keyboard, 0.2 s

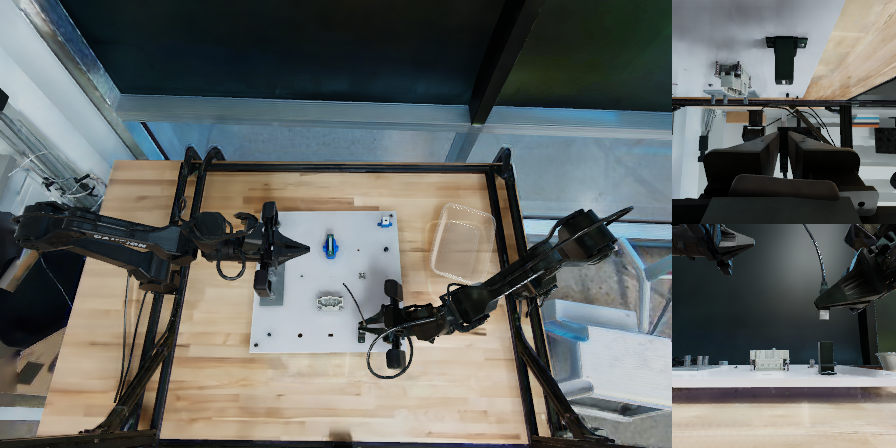R 60 926 179, -90 44 3, -3 1 -100, 7. Camera 1050, 0 91 42, 100 0 0

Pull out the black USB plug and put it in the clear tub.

> d21 r2 w18 k4 e7 l3 x7
